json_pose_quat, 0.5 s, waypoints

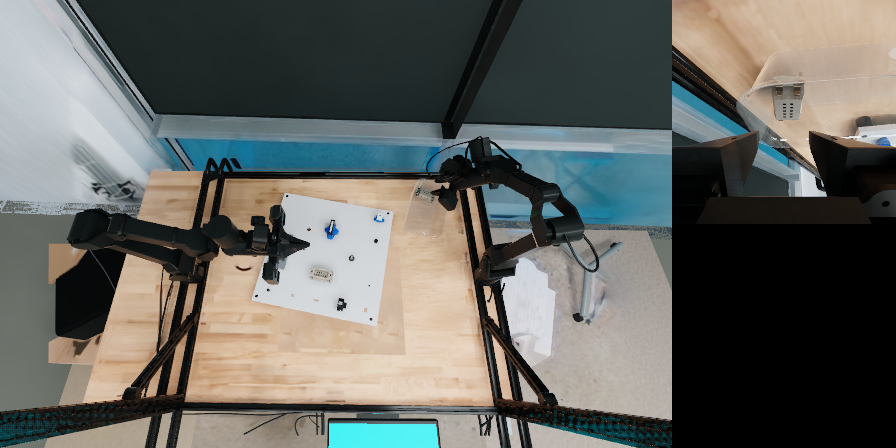R 142 -284 81, 57 -24 -78, 39 92 1, 45. Camera 455 297 1025, 2 -42 -91, -100 -2 -1
{"arm": {"position": [0.142, -0.284, 0.081], "rotation": [0.323, 0.189, 0.925, -0.062], "gripper": 0.045}}

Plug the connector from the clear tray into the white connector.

{"arm": {"position": [0.157, -0.283, 0.042], "rotation": [0.323, 0.190, 0.925, -0.060], "gripper": 0.044}}
